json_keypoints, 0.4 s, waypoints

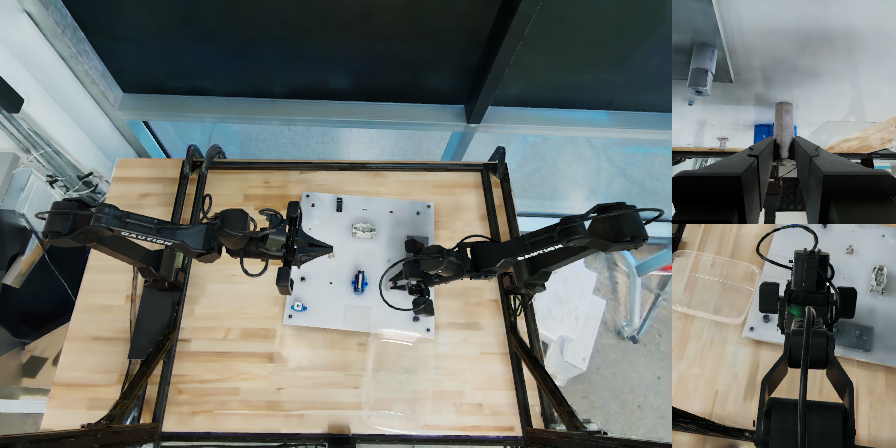R 328 17 67, 73 4 -68, -6 100 0, 16. Camera 476 298 1039, 0 -42 -91, -100 -1 0
{"arm": {"points": [240.6, 12.9, 148.6, 329.3, -0.3, 66.9, 327.3, 35.3, 66.7]}}

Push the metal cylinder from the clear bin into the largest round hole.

{"arm": {"points": [262.9, 13.3, 159.0, 335.7, 7.7, 63.2, 334.6, 27.7, 63.3]}}
